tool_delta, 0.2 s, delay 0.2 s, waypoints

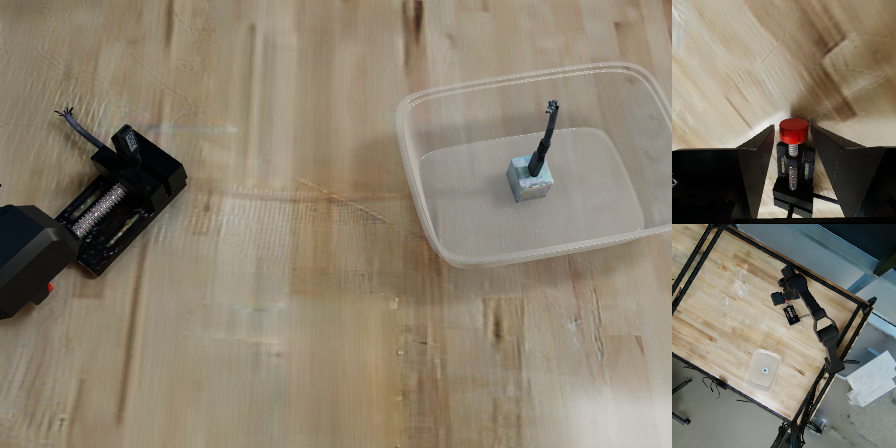R -217 520 227, 24 95 -19, -74 30 60, 42. Camera 552, 1 89 46, 100 -2 0

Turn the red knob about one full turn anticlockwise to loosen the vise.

R499496501464500500501
